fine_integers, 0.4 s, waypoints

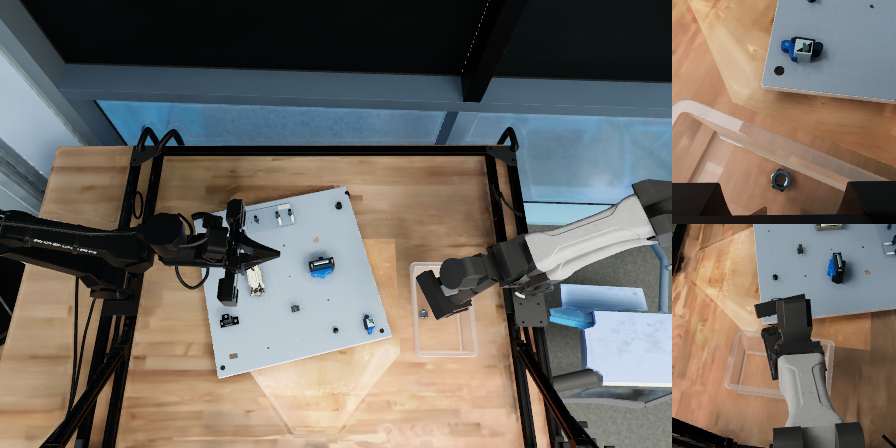R 207 55 35, 52 22 -83, 38 -92 0, 29. Camera 448 298 1073, -1 -39 -92, -100 0 1
20716,5457,3513,-28390,-5656,-8782,2887

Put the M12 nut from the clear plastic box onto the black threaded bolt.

22589,6358,1477,-27159,-7192,-9602,2958
